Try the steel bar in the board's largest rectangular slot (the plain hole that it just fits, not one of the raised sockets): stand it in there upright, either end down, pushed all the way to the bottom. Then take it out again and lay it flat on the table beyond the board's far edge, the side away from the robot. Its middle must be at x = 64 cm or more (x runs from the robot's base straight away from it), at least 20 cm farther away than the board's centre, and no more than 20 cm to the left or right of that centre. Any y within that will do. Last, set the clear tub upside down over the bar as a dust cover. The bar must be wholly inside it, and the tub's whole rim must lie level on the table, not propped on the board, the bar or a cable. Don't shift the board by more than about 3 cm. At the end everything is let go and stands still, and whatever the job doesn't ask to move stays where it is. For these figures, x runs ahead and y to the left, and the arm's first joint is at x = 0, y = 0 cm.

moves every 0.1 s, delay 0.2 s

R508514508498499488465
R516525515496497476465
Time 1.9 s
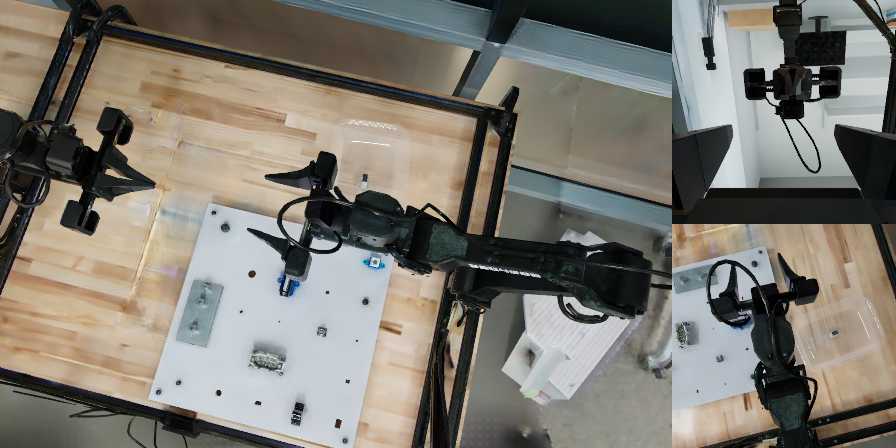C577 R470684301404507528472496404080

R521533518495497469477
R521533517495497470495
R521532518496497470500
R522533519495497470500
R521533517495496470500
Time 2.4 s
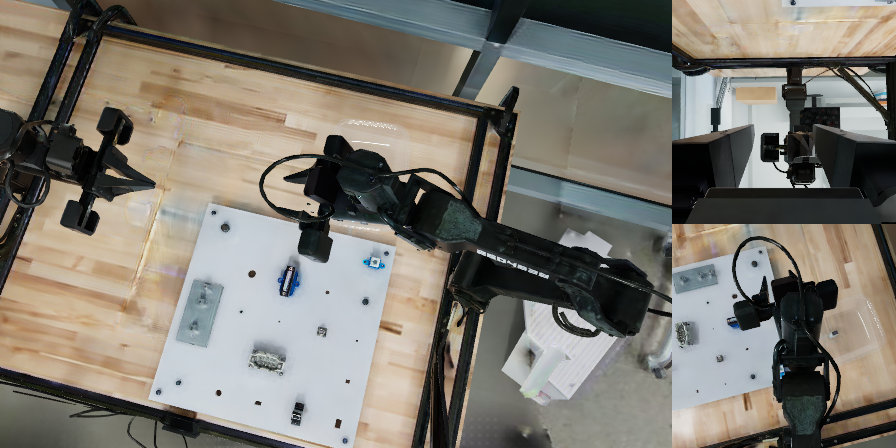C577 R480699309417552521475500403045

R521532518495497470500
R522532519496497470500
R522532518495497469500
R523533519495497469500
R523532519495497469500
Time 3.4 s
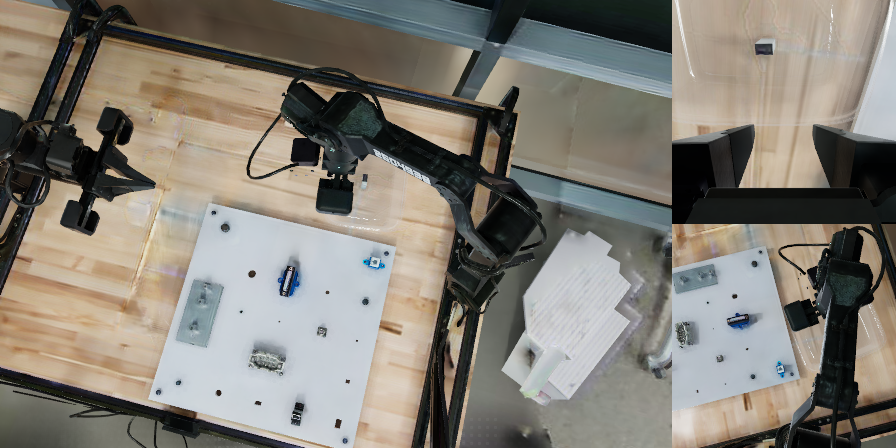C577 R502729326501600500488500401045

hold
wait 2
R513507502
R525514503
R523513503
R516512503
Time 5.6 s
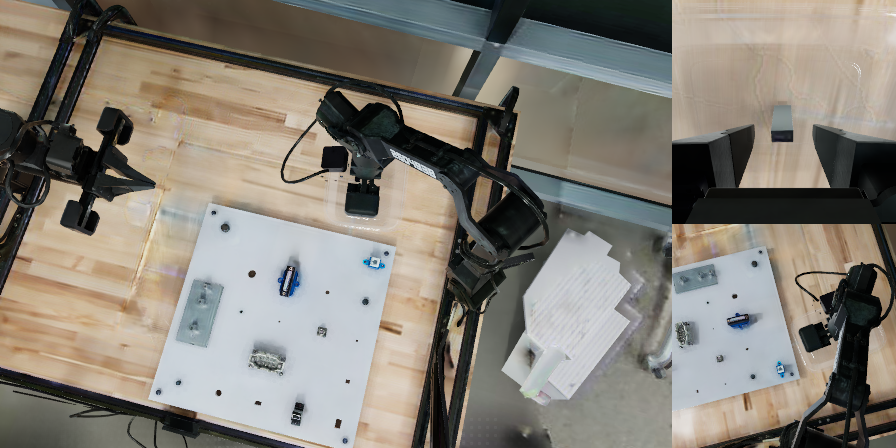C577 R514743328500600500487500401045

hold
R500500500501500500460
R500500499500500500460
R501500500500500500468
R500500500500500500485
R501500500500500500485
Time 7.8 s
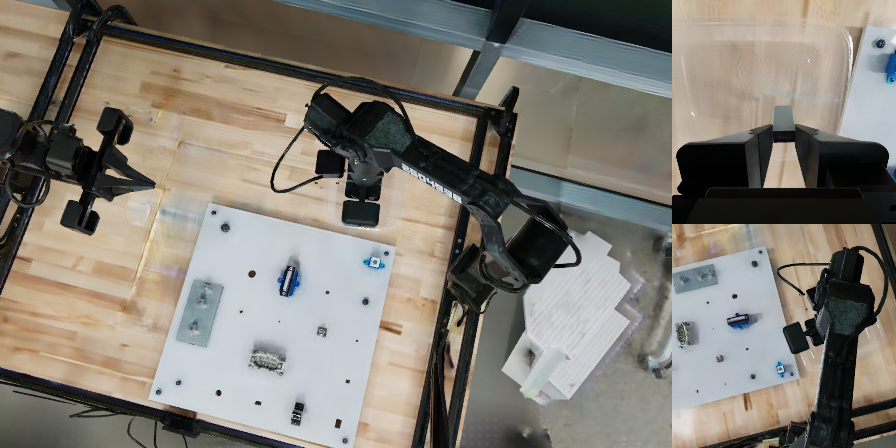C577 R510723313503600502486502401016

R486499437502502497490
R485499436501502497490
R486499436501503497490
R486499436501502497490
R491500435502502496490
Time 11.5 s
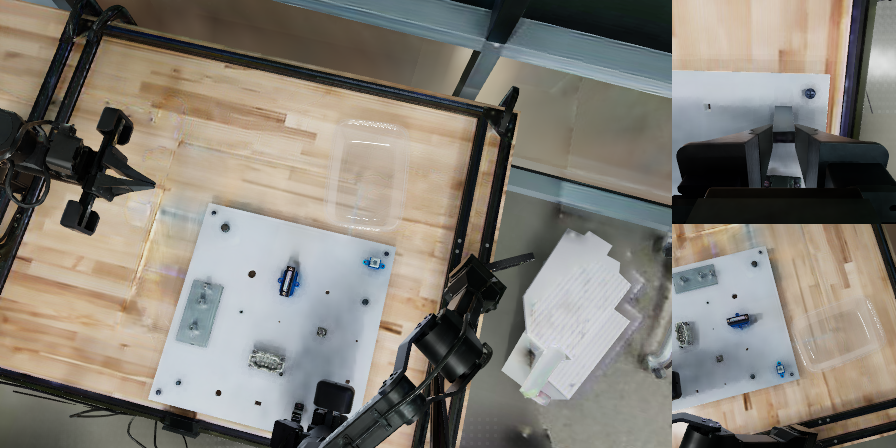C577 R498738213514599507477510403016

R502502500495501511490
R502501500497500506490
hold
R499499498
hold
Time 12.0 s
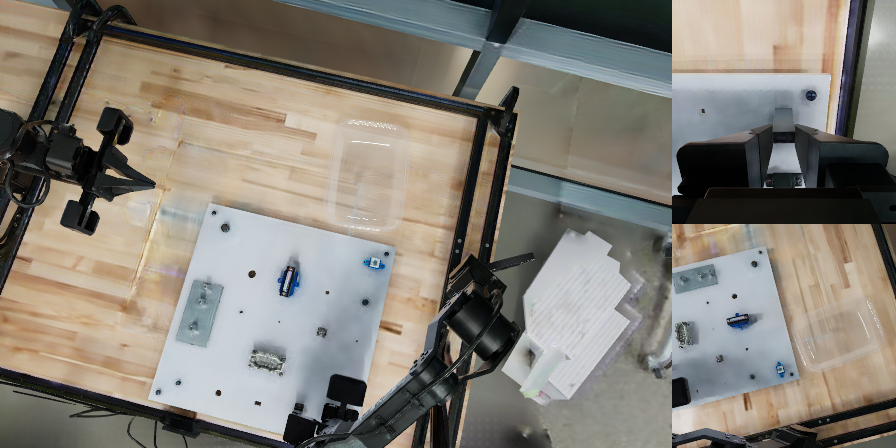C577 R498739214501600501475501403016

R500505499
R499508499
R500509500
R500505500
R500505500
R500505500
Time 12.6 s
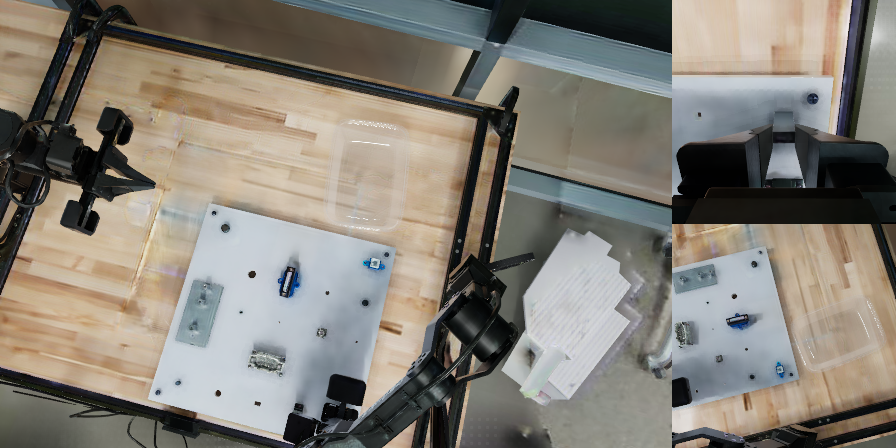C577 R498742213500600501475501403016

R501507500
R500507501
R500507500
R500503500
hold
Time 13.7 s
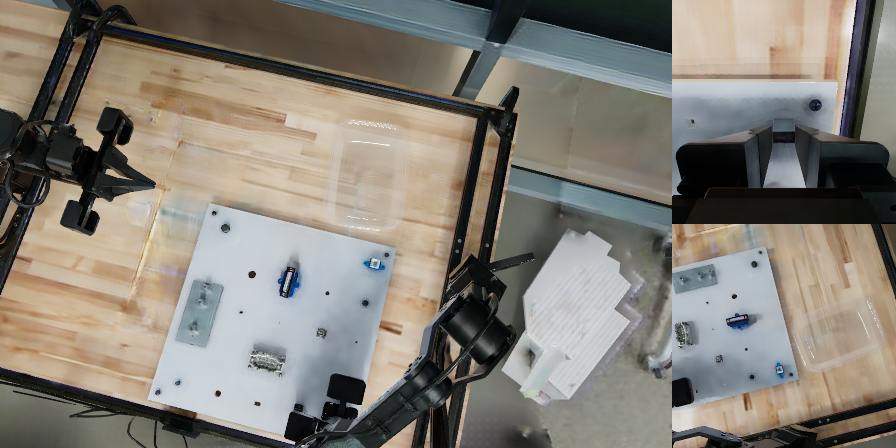C577 R498745213500600500475500403026

hold
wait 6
R500500499500500500474
R500500500500501500474
R500500499500500500485
R500501500500500500485
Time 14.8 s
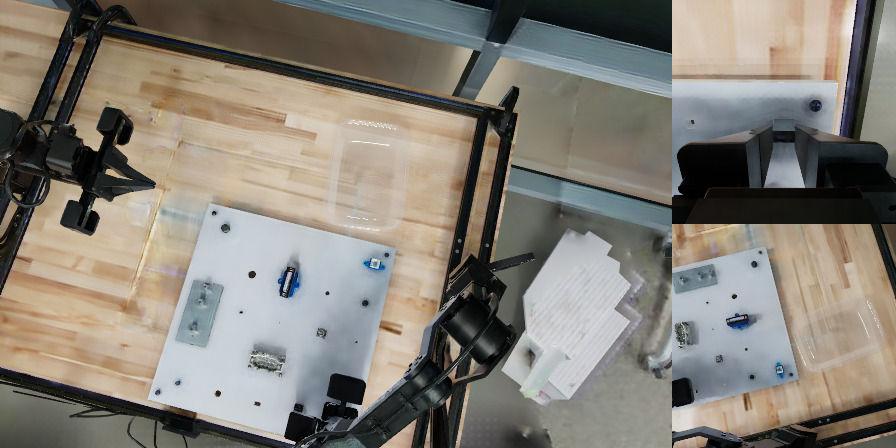C577 R498745213500600500475500403016

R500501501500500500485
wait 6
R501485500
R501471500
R498460500500500502490
R498460502500500503490
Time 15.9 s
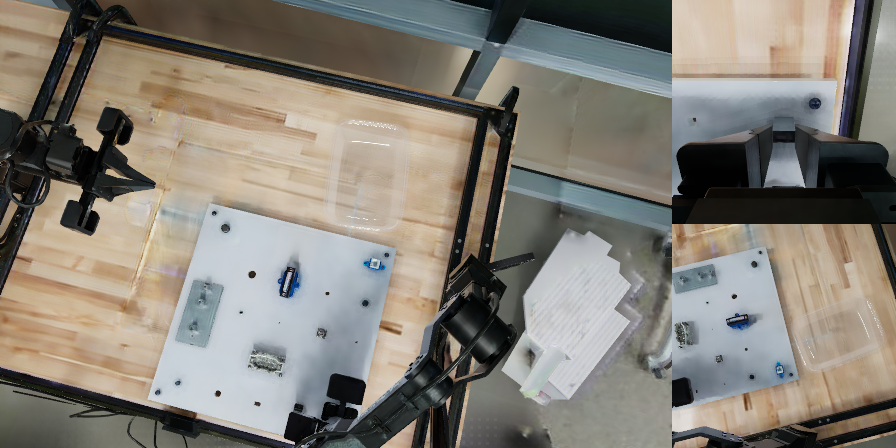C577 R499740214500600500475500403016

R489455507501498511490
R479452512502497519490
R463468521504497521490
R451486528504497519490
R444499533504497518490
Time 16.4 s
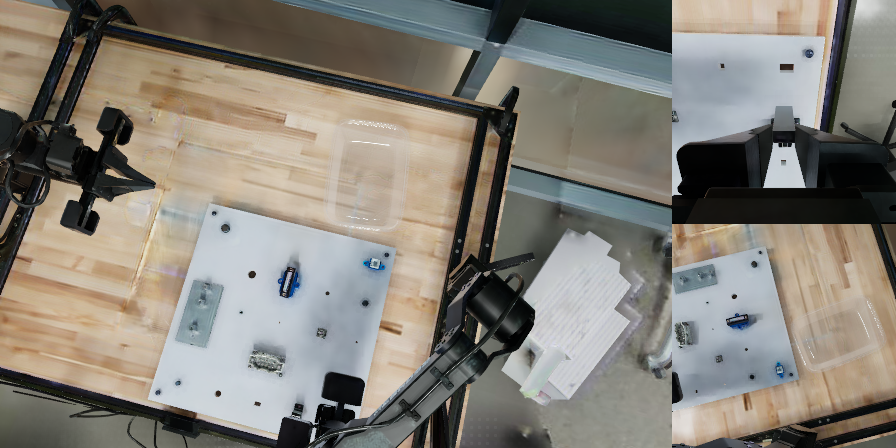C577 R491719218480598503478498402016

R443500533503497518490
R443501533503498518490
R443501533503498517490
R442501533504497517490
R442501534504497517490
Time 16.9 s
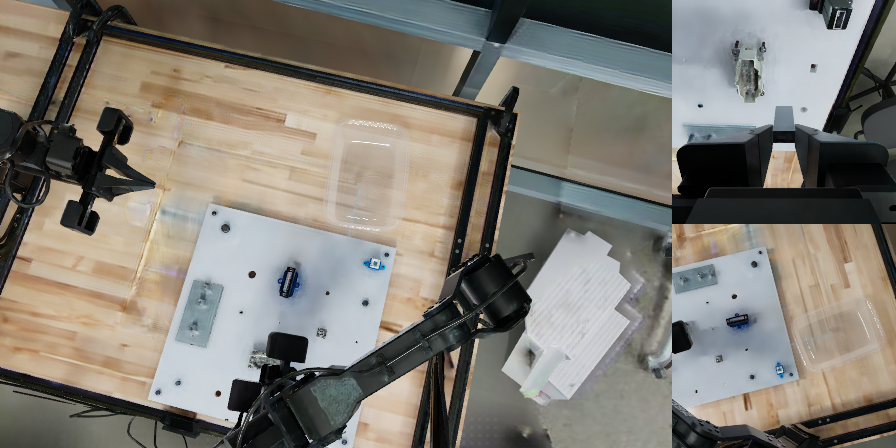C577 R462720235451587507484498401016

R444503535503497517490
R445502536503498517490
R449506539502498515490
R452508543502498513490
R454510544501497513490
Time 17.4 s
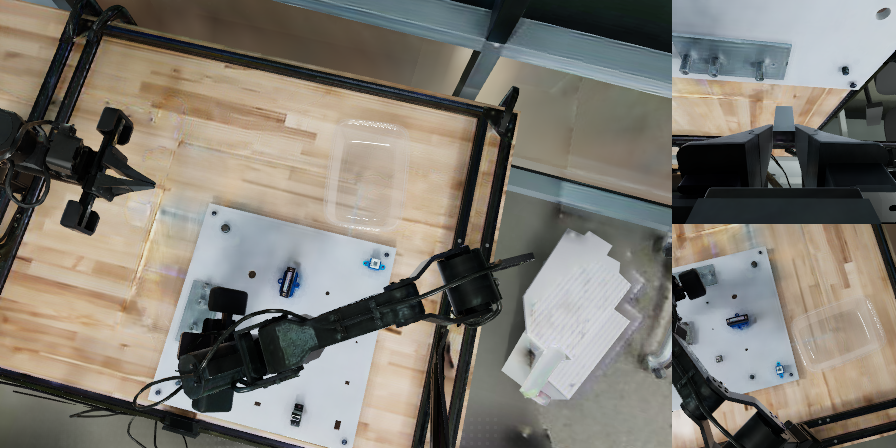C577 R435723254429570509488500401016

R454510545501497513490
R454508545501497513490
R454508544502497513490
R454510535501498510490
R453513525501499508490
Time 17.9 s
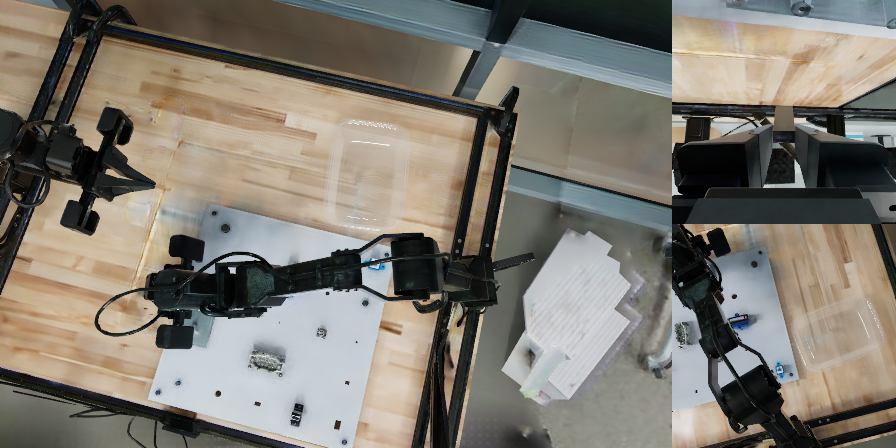C577 R414729275417555506493500400016

R454515511500499505490
R455516505500500503490
R459517501
R462517501
R473517500500499497490
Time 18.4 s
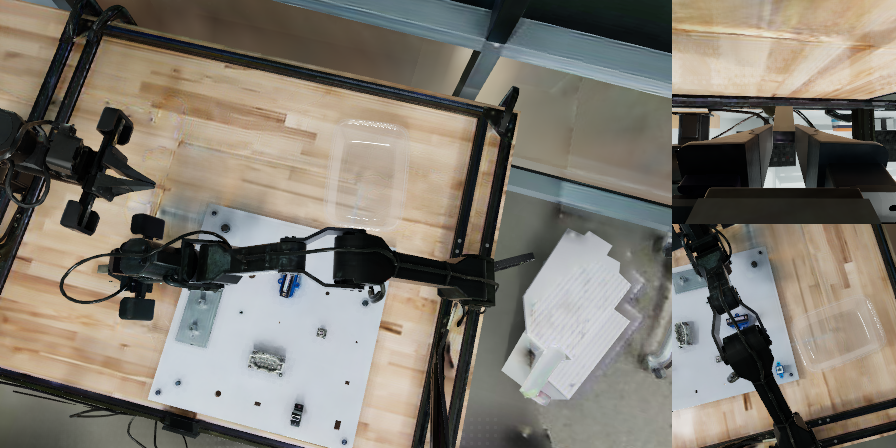C577 R390740285412546505494500400016

R482515499500499495490
R488514500500500494490
R490515501500501493490
R495509500500500496490
R498503499
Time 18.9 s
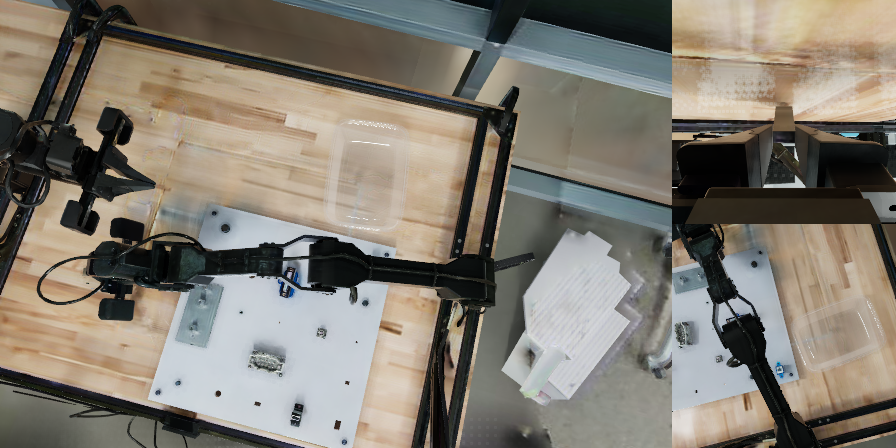C577 R381748285415553505495500400016

R501505499
R501504500
R501504500
R501504500
R501503500
R501503500
R501502500
hold
R501503499
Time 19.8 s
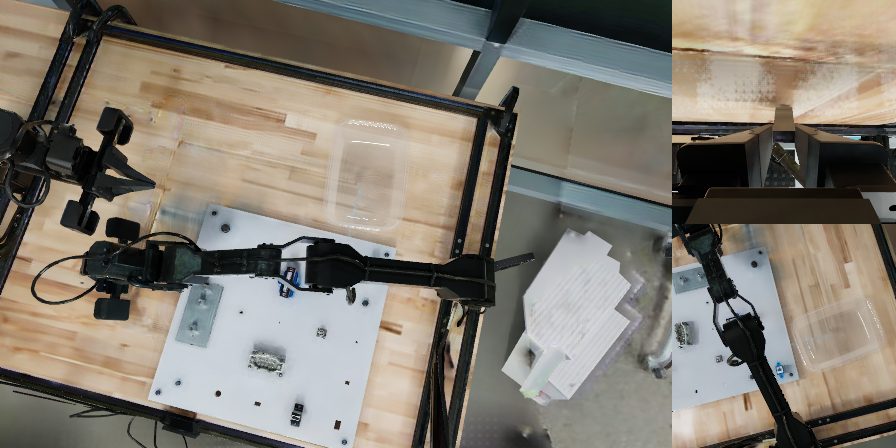C577 R380748285415553505495500400016

hold
hold
R500501500500500500521
R500500500500500500521
R500500500500500499517
R497492499
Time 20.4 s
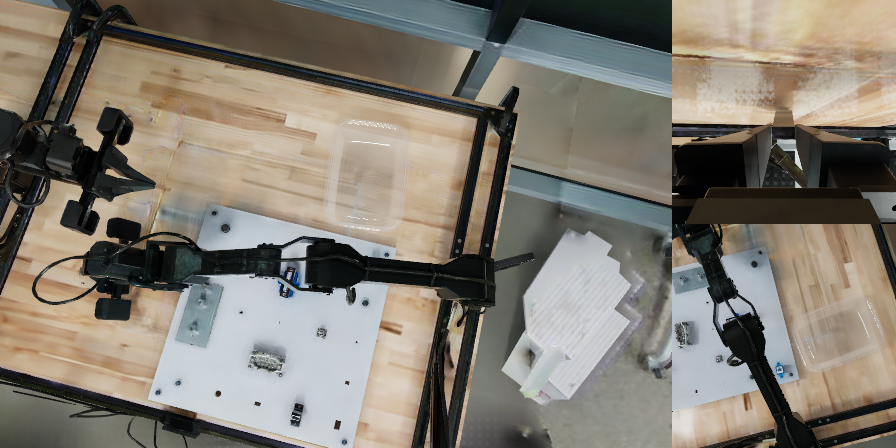C577 R382752285417556505495500400033

R497491500
R499498500
hold
hold
hold
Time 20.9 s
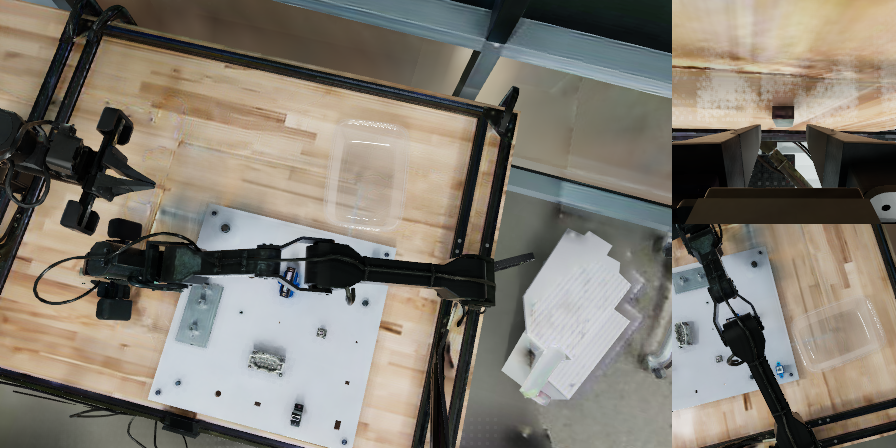C577 R381750285417555505495500400035

R508488500500500505500
R515476499500500510500
R532470499500500508500
R546471499500500504500
R557477502500501499500
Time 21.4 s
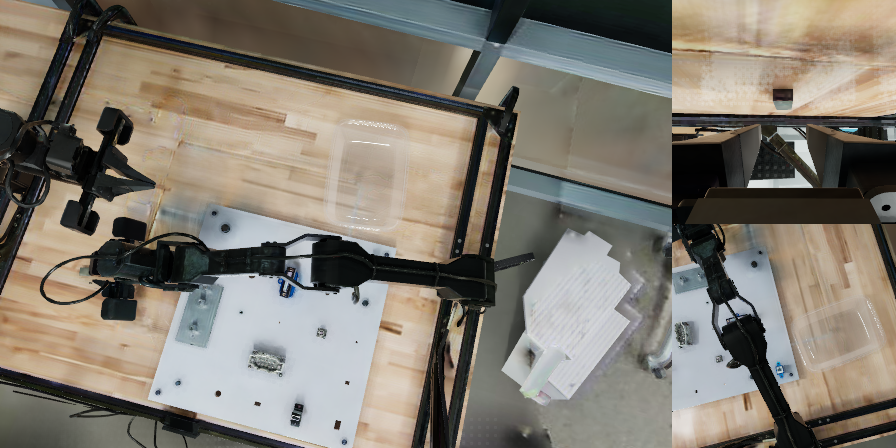C577 R387742285412548505495500400035

R560478505500502497500
R558483522499506494500
R555488535498509492500
R553490543498511490500
R554491544497512489500
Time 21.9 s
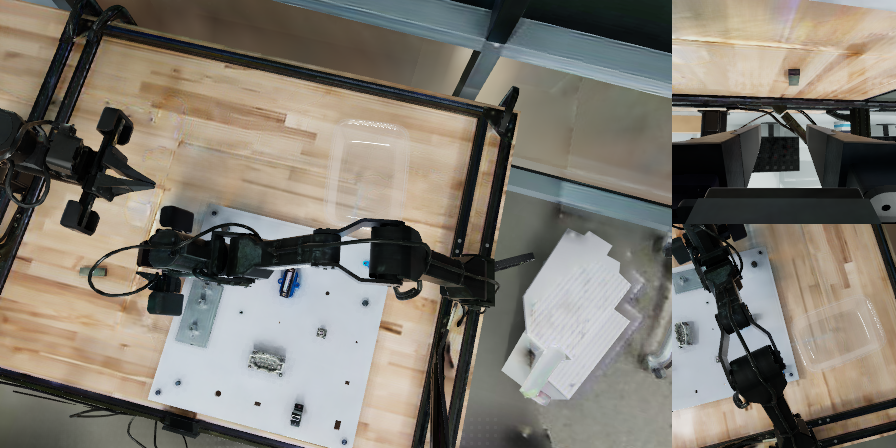C577 R415731292416553510488500401035

R554492544497512489500
R553491544498512490500
R553490543498512490500
R553491543497512490500
R556495538494516488500
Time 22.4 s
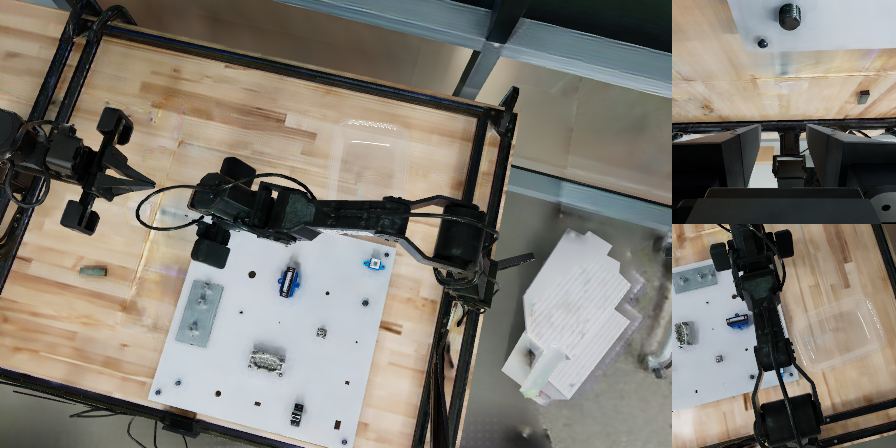C577 R442725313430568523468499405035

R558498532492520486500
R560501525489524484500
R561501524488526484500
R561501523488527484500
R561502522488527484500
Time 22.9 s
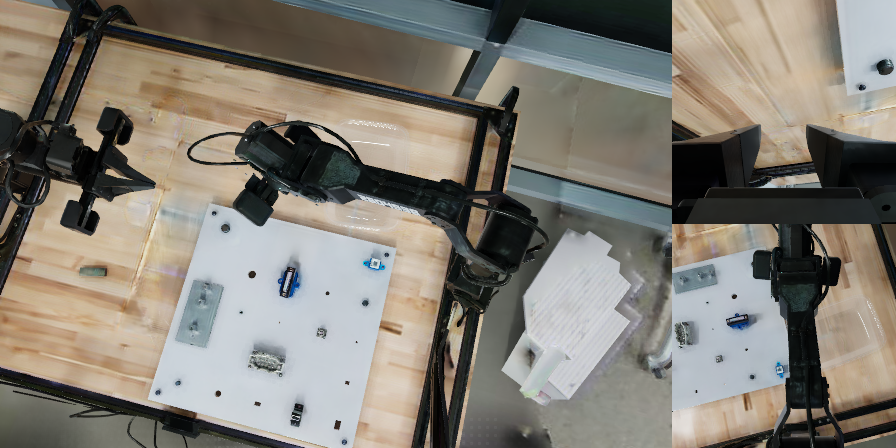C577 R472724328460586531436498423035

R561501522489527483500
R561502522488527483500
R562502522488527483500
R561502522488527484500
R561502521488527484500
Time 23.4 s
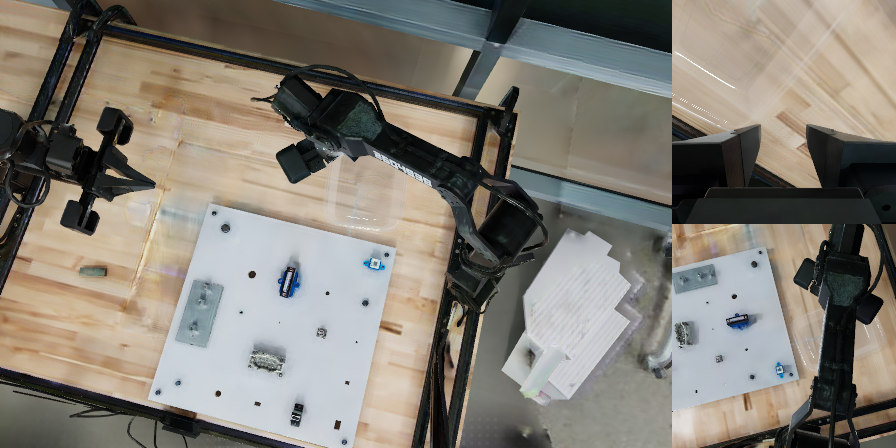C577 R500724338496597523411507456035

R561501521488527484500
R536500513493516490500
R511499504498506497500
R498500499
hold
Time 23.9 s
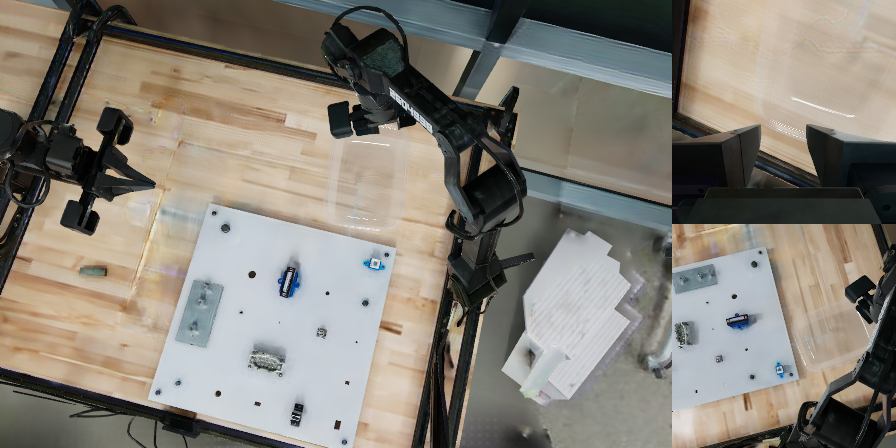C577 R524724346524597503403524490035

hold
hold
R486502494500503499500
R474505487499506498500
R472506485500507497500
R473506485500507497500
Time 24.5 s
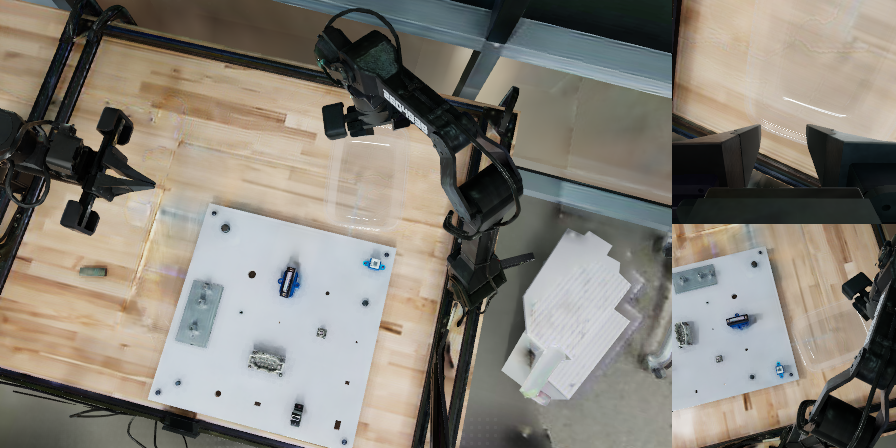C577 R519726343525597502403525493035

R470506484499507497500
R472506486499507498500
R472506485499507498500
R471506484500508497500
R472505485500507498500
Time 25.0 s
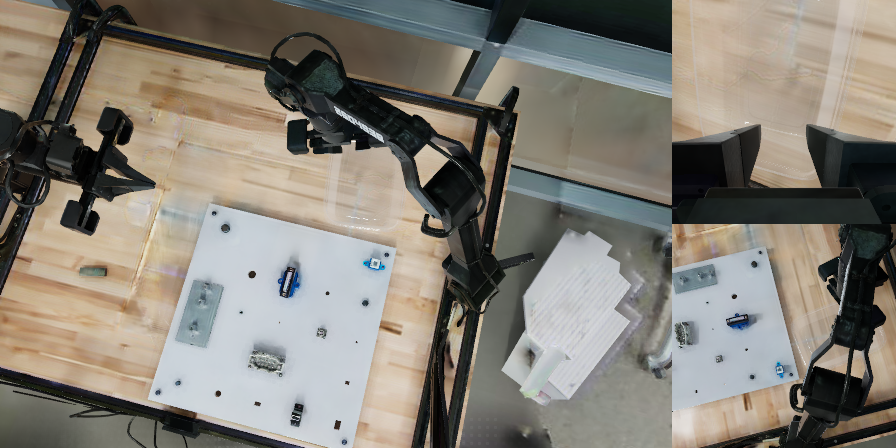C577 R505729337529596498405529504035

R481512488499506498500
R488517491499505498500
R493513494
R499512497
R504512499
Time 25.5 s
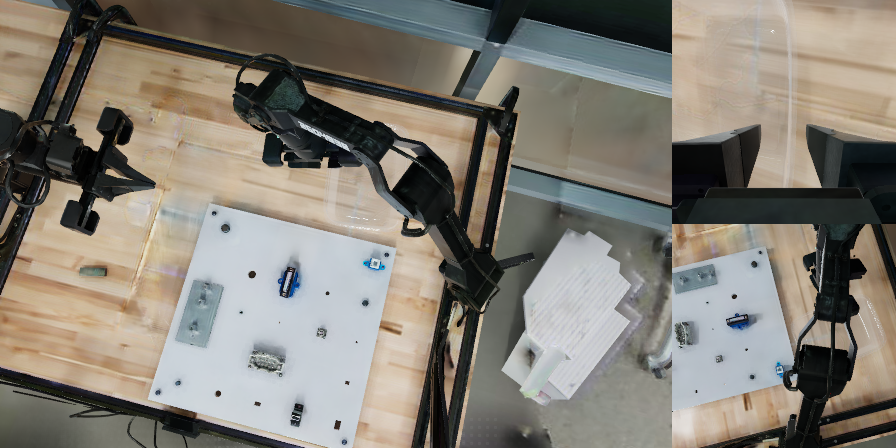C577 R496735330533594494407533514035

R505514500
R503510500
R503508499
R503507499
R502506500
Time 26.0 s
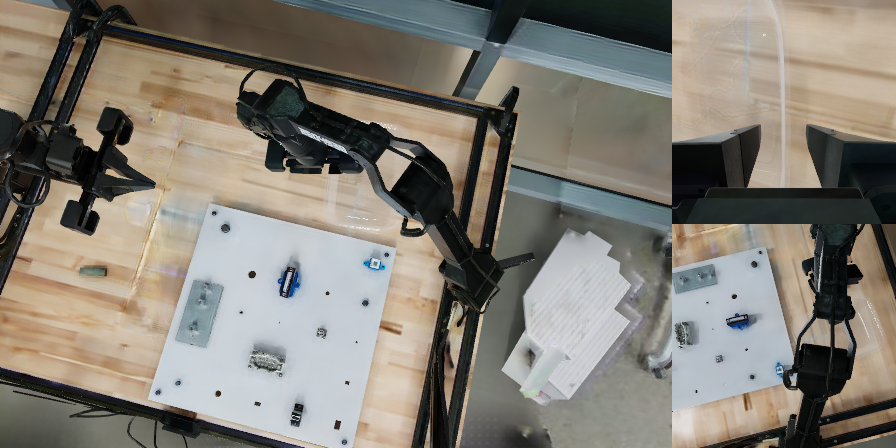C577 R498740330533594494407533514035

R502506500
R502506500
R502506500
R501503500
hold
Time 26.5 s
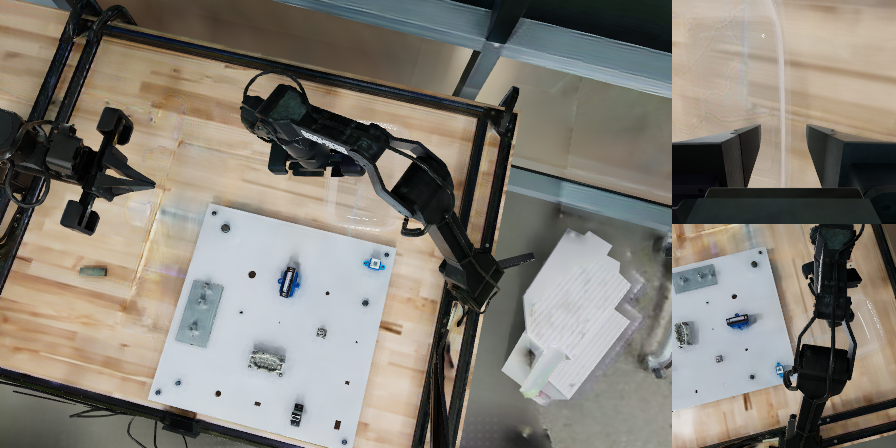C577 R498743330533594494407533513035

hold
hold
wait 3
R500500500500500500465
R500500501500500500465
R500499501500500500478
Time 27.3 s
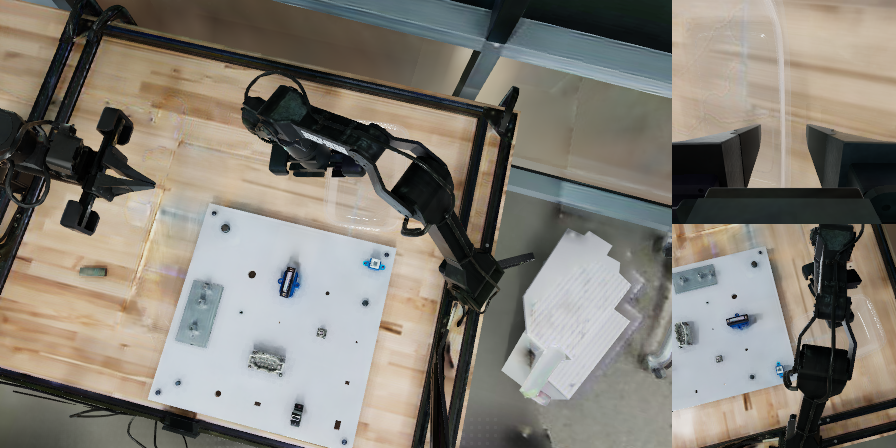C577 R499743330533594494407533513022

R500500501500500500495
R500500500500500500495
R500500500500500500495
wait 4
R499484501
R498469501
R492457502501500505495
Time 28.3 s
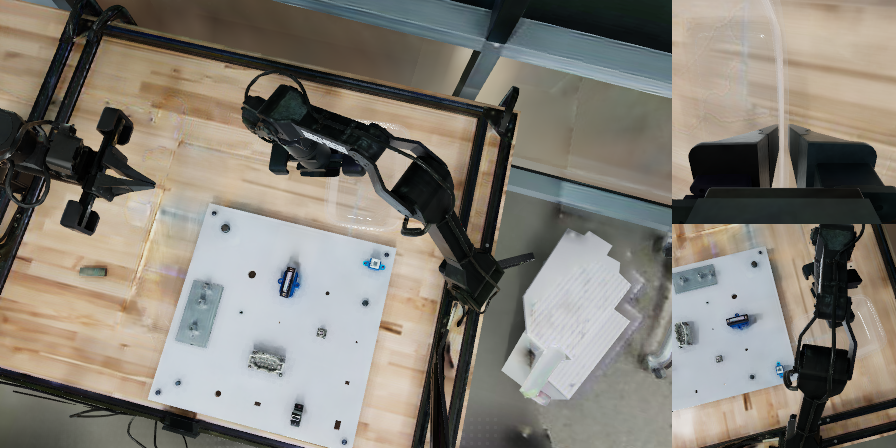C577 R498741330533594494407534513006

R488454501502500509495
R479448498503500517495
R473444496503499523495
R470450489503499527495
R471459481503500527495
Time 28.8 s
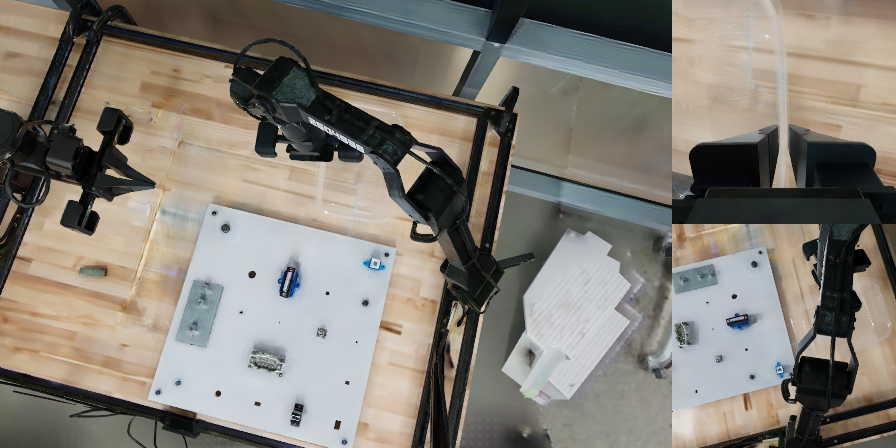C577 R491717331513599498402513514006

R472468475503500527495
R473472472503500528495
R473474470503499528495
R473474470503500528495
R473474469503500528495
